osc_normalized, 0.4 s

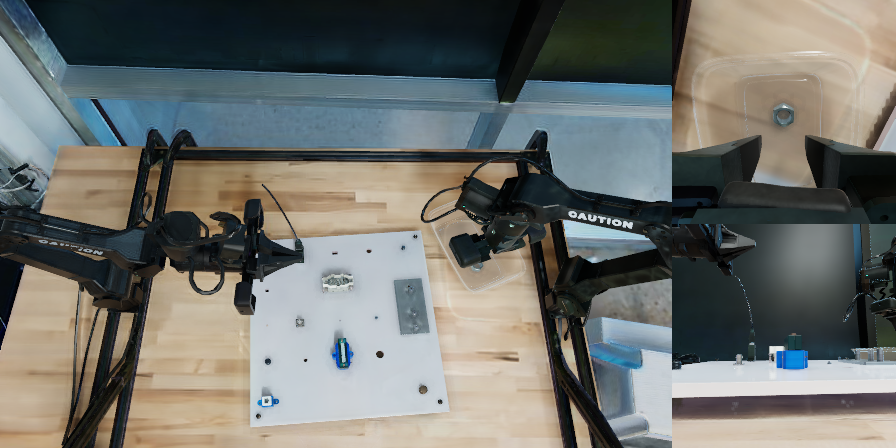R 160 -91 82, 2 0 -100, 94 35 2, 36. Camera 480 297 1044, -1 -43 -90, -100 1 1

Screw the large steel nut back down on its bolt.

[-0.003, 0.001, -0.181, 0.000, 0.000, 0.000, 0.08]
